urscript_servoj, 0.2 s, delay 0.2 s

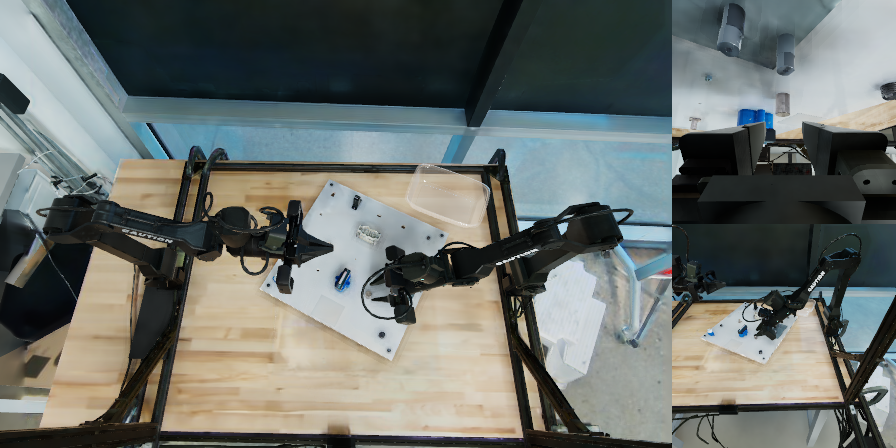R joints 6 87 32 16 1 1, 377 39 70, 77 7 -64, -9 100 0, 35. Camera 472 307 1023, 1 -43 -90, -100 -2 0
servoj([0.1090, 1.5190, 0.5522, 0.2757, 0.0118, 0.0096])
rq_move(142)

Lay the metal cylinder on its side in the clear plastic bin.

servoj([0.1036, 1.6449, 0.5529, 0.4050, 0.0056, 0.0118])
rq_move(141)
